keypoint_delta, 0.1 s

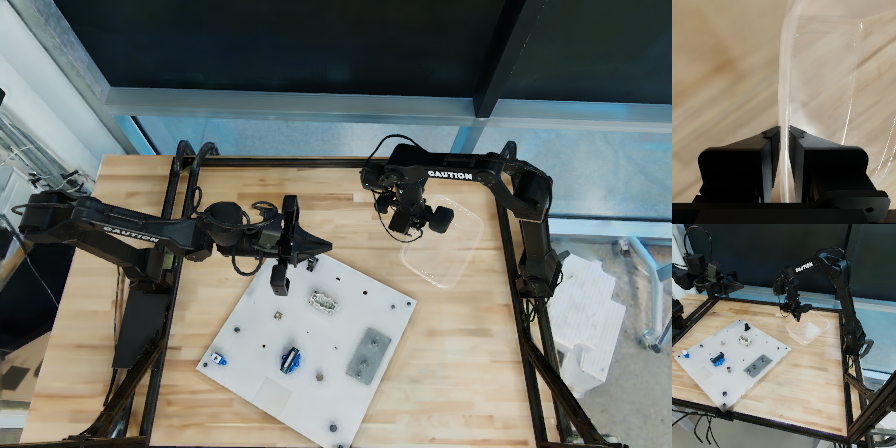R 202 958 444, 27 95 -17, 81 -32 -50, 4. Camera 1029, 0 90 43, 100 0 0

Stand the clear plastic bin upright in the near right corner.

R502467520509499506505502517
